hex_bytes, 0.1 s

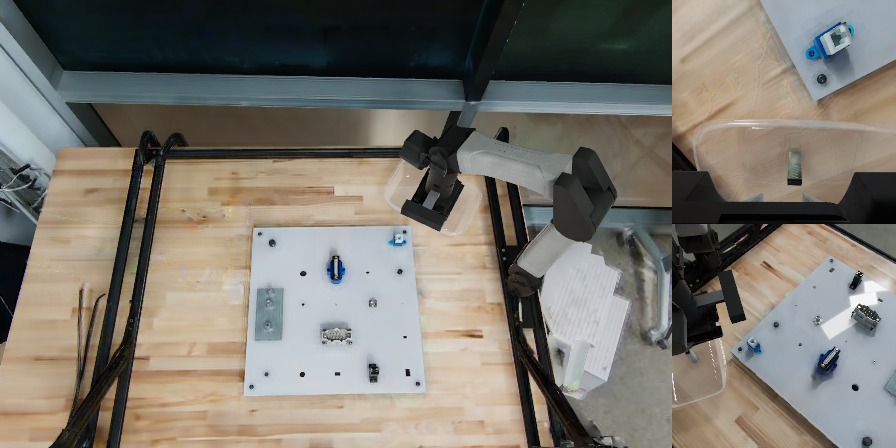R 265 982 518, 6 100 -4, -87 7 49, 39. Camera 1065, 1 91 41, 100 -2 0

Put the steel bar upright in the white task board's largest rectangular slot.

80680381D8008008007BD
